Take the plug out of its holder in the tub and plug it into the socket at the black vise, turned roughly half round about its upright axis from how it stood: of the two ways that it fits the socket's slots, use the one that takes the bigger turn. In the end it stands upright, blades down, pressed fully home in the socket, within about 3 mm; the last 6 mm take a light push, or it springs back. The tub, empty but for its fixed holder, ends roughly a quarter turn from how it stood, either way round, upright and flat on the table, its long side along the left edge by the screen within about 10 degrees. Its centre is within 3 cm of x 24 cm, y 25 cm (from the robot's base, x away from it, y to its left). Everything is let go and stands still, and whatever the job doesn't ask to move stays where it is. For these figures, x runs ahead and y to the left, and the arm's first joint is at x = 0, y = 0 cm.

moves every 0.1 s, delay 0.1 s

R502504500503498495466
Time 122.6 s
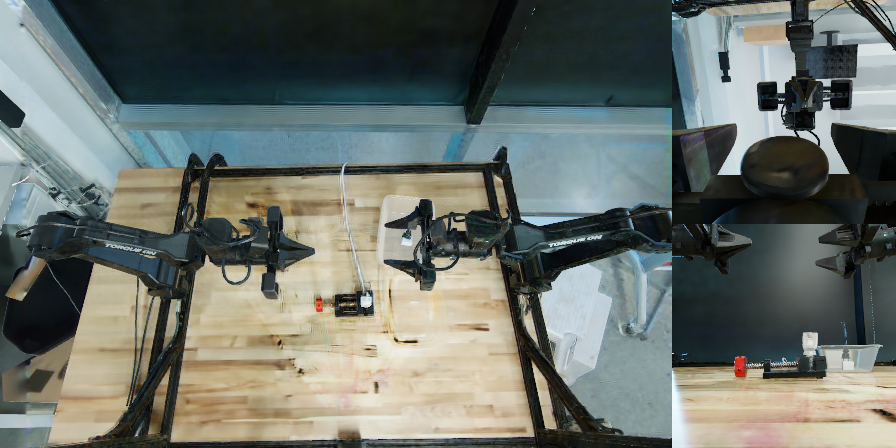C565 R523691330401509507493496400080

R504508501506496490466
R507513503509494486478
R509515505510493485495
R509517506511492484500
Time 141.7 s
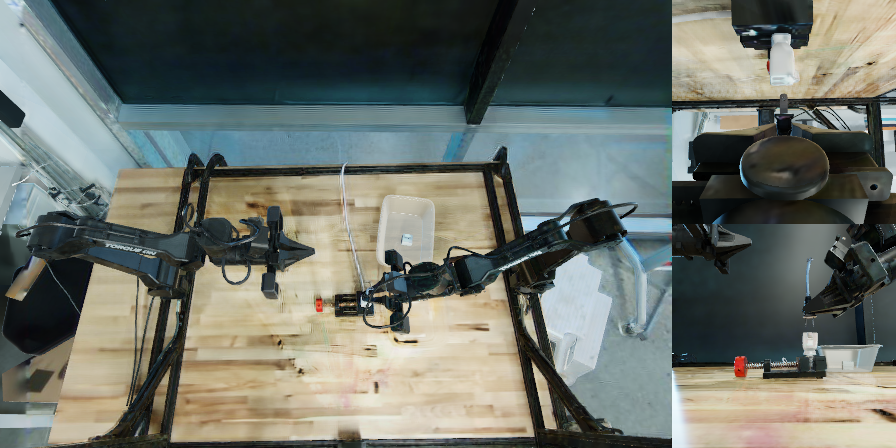C565 R514730311411546498502500400012

hold
hold
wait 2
R499502500500500502490
R498503500500500504490
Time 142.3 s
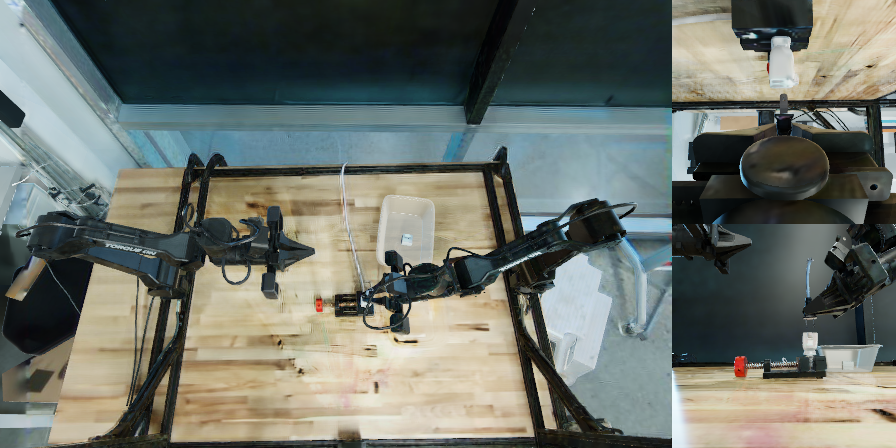C565 R514730311411545498502500400012

R499505500
R500505501
R501505500
R501505501
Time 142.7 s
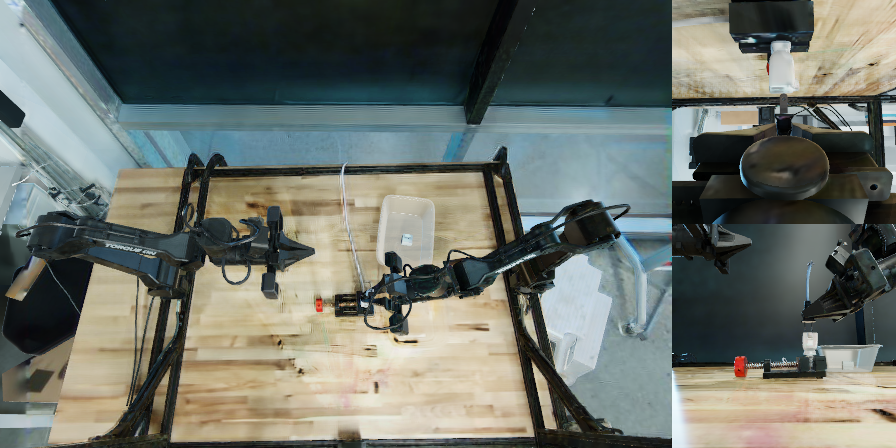C565 R514732311410543498502500400012

R500505500
R500505500
R500503500
R501503500
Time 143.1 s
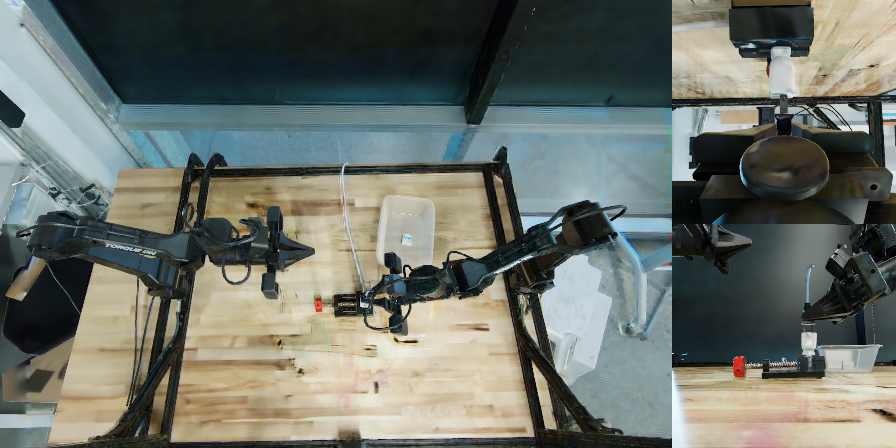C565 R513733311410543498502499400012

R501502500
R501502500
hold
hold
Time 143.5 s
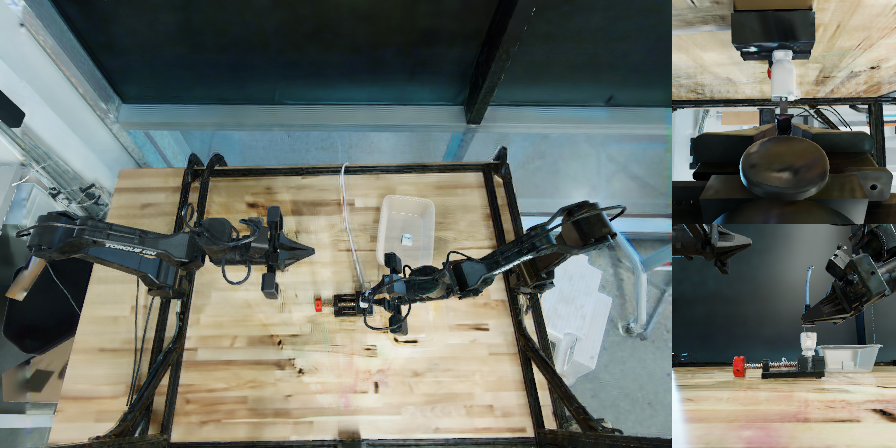C565 R514733311410543498502500400012

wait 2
R500503500
R500506499
R500507500
R500506501
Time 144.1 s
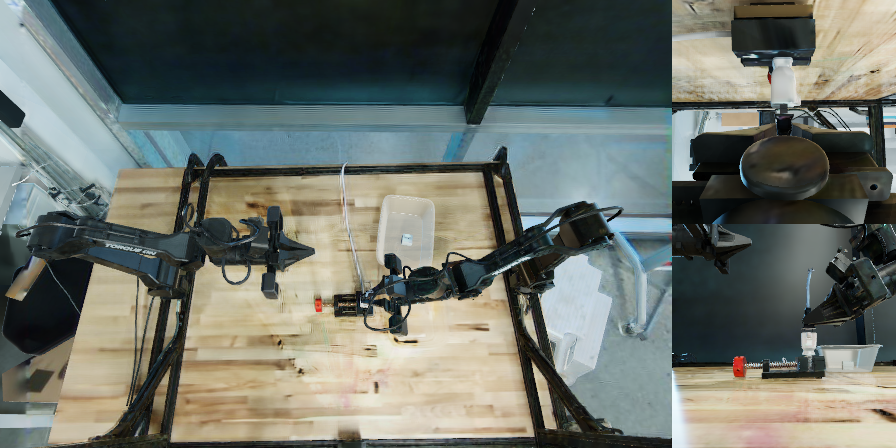C565 R514735311410543498502500400012

R500504500
R500505500
R500505499
R500504500
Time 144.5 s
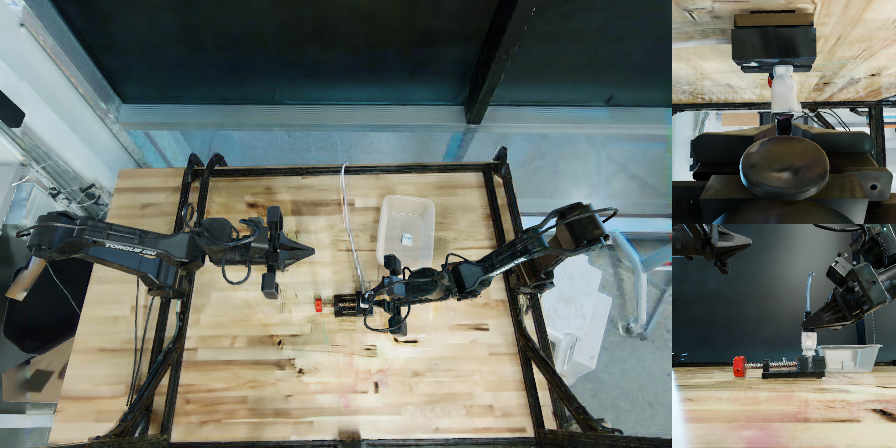C565 R513736311409542498502500400012

R501503501
R501502500
R501501500
R501498500
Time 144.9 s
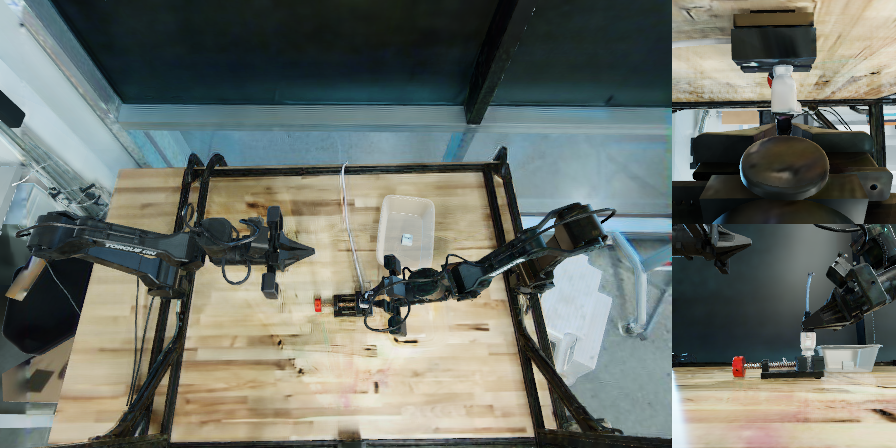C565 R513736311409542498502500400012

hold
hold
hold
hold
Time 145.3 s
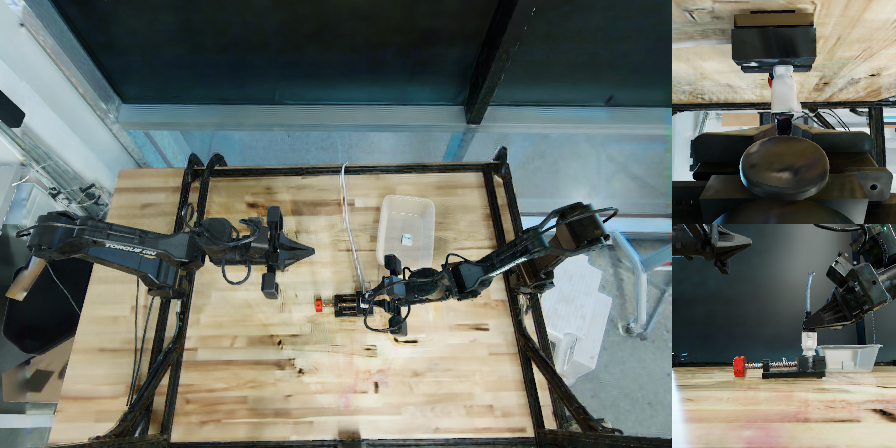C565 R514736311410543499502500400012

hold
R500500500500500500525
R500501501500500500525
R500500500500500500520
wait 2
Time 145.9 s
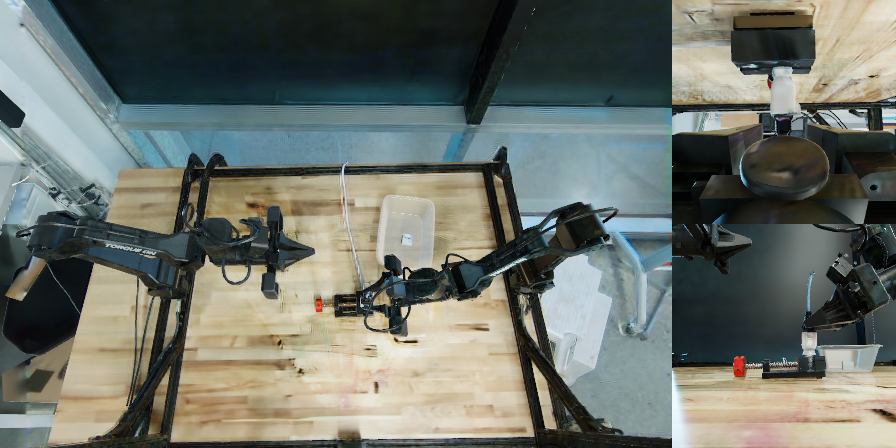C565 R514737311410544498502500400036

hold
hold
R507497501500500500514
R514493502500500500514
R524491509499501494509
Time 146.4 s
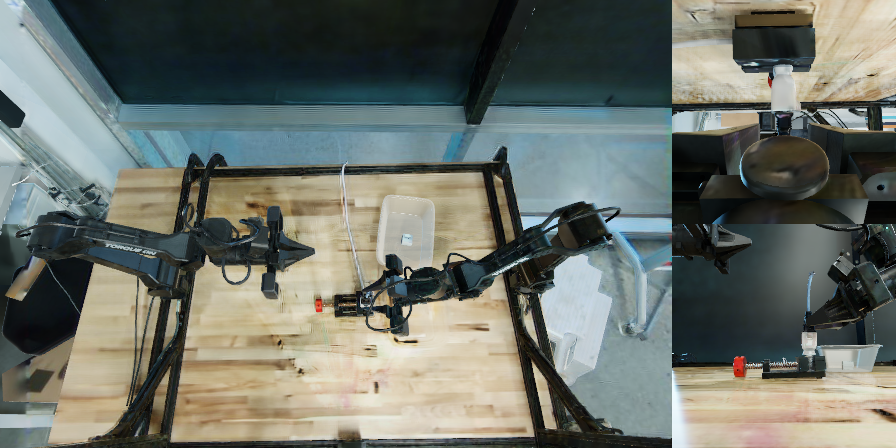C565 R516735311410543498502500400048

R529490514499501489500
R521493511499500491500
R518495515499500491500
R521494522499500489500
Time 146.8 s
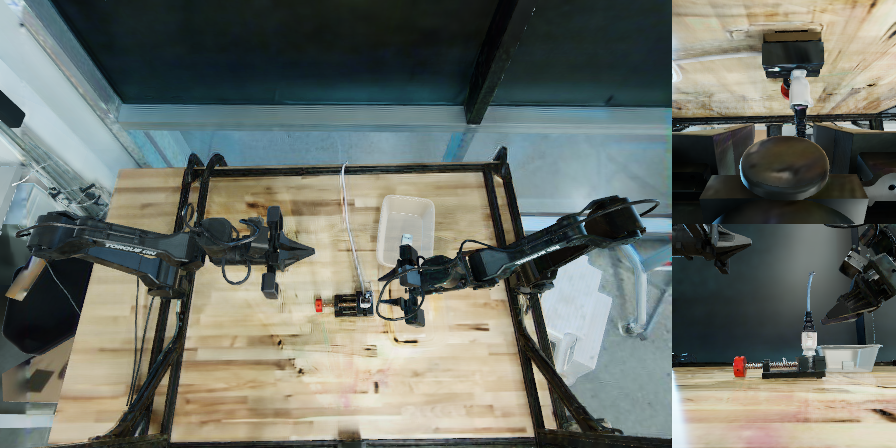C565 R525731317416554498501498400050

R522493525499501488500
R520496526499501488500
R519498529499501487500
R517498528499500488500
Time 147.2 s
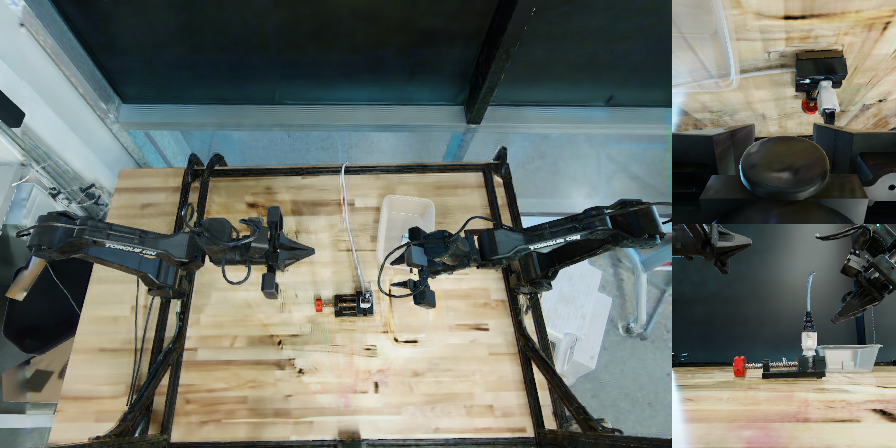C565 R534730328427569499498497400050

R516500528499500487500
R516502530500501485500
R511502523500501488500
R510503522499500487500
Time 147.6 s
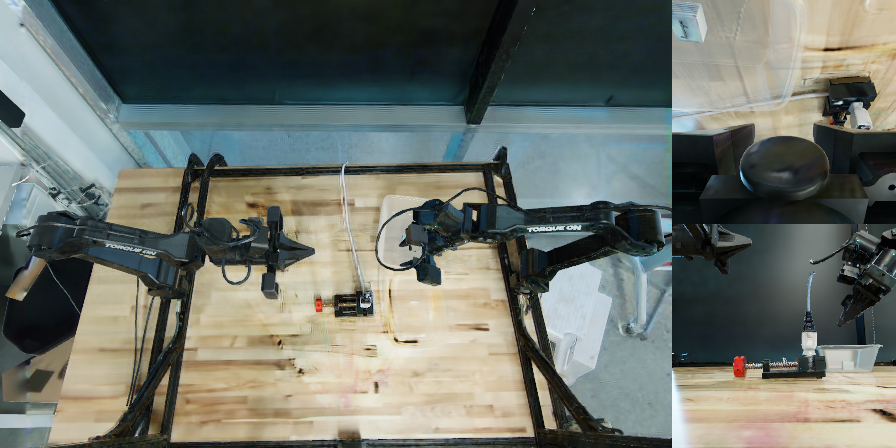C565 R540730340442582500497497400050

R512506527499501484500
R513507530499502481500
R510508524499501482500
R506505515500501489500
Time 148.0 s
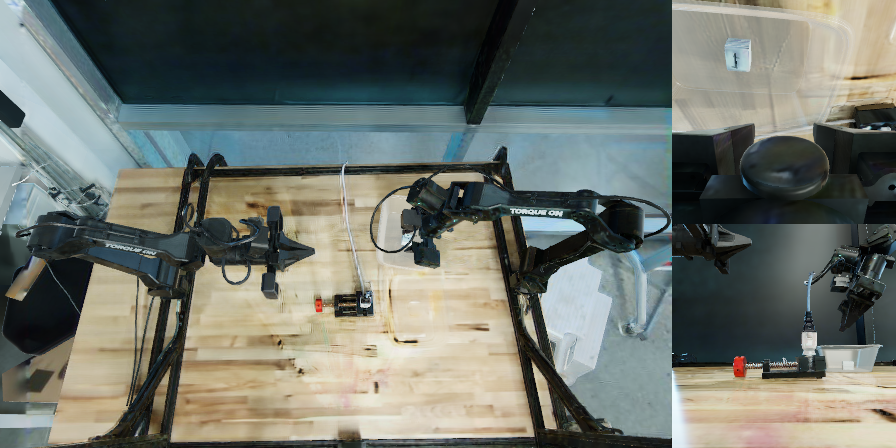C565 R544732350463593499494497400050

R505506512500501490500
R505506511500501488500
R505506512500501488500
R502503506500500493500
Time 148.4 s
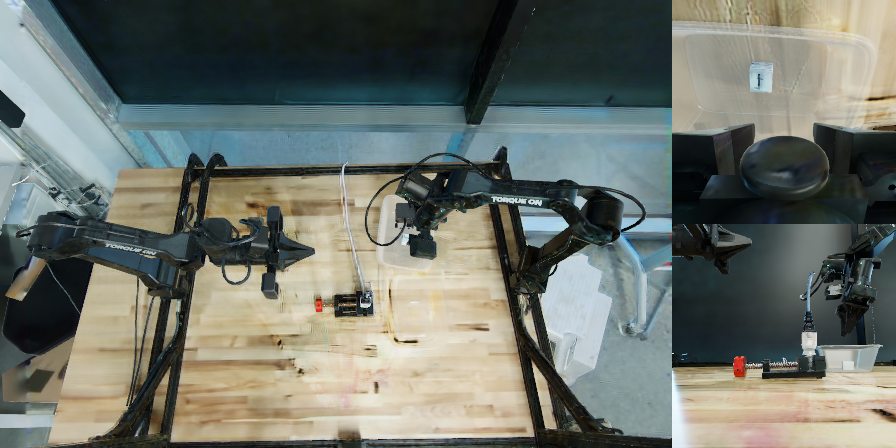C565 R545734354476597500493498400050

R502503505500501493500
R502504505500501492500
R503504505500501491500
R503504504500501492500
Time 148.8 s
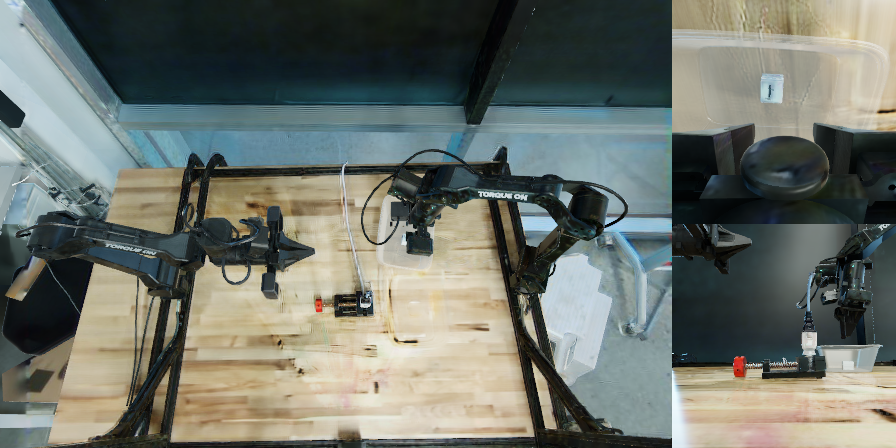C565 R546736356486599500492499400050

R502503503500500495500
R501503503500500493500
R502503504500501490500
R502503504500501492500
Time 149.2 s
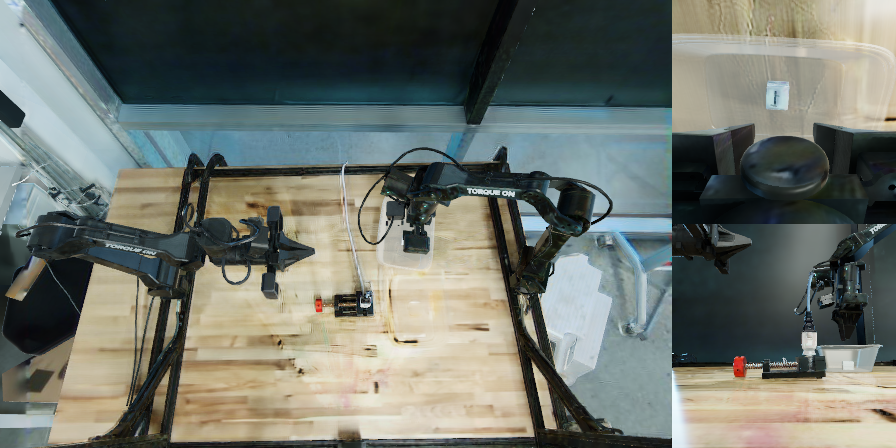C565 R547737357496600500491499400050

R501502501500501496500
hold
hold
hold
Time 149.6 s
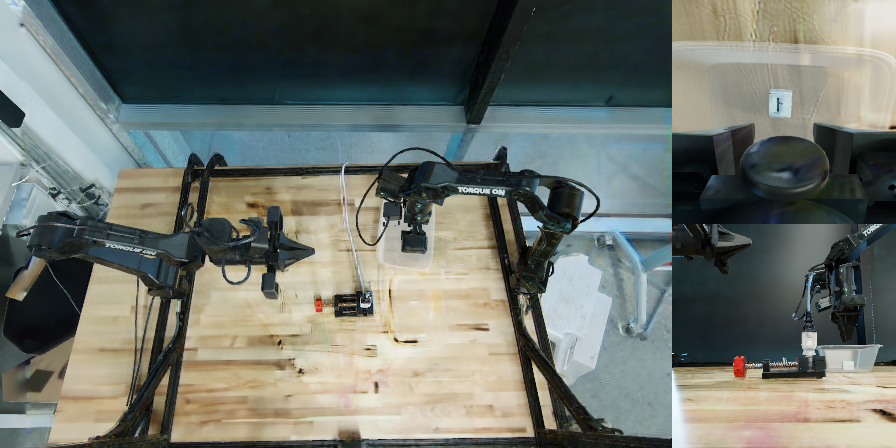C565 R547738358500600500491500400050

hold
R500514500
R500528501500499501500
R500533500
R499530500
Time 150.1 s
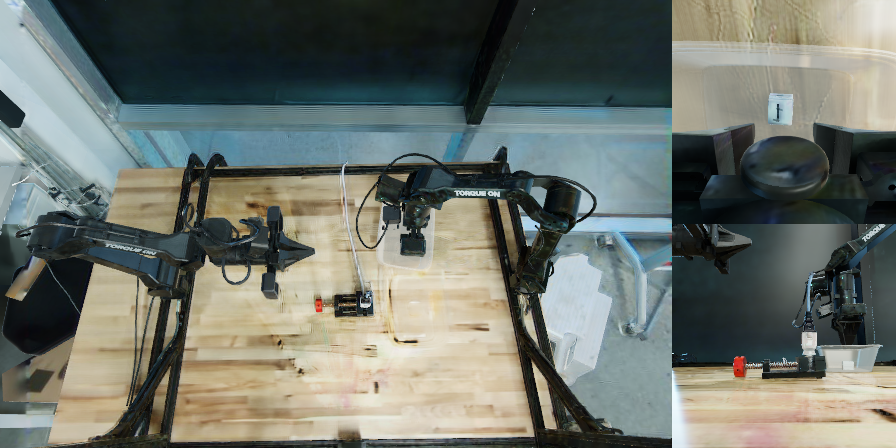C565 R547746358499600500491500400050

R500518500
R500513500
R499514500
R500512500
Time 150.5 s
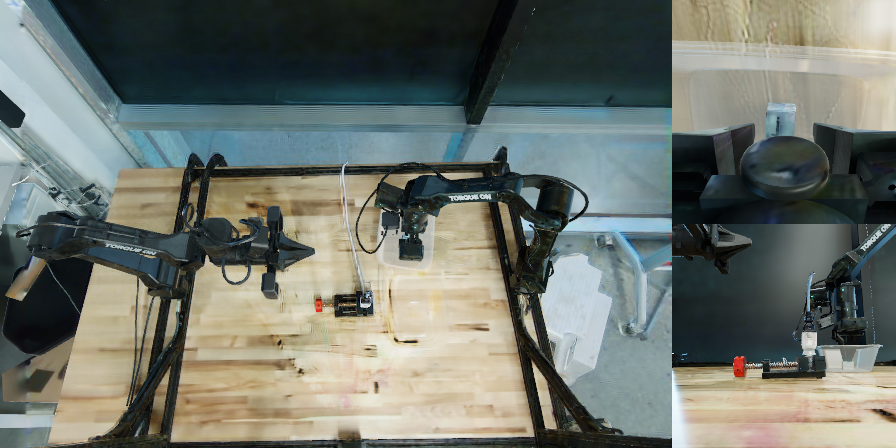C565 R547753358499600500491500400050

R500508500
R500503500500500500460
R500502499500500500460
R500500500500500500463
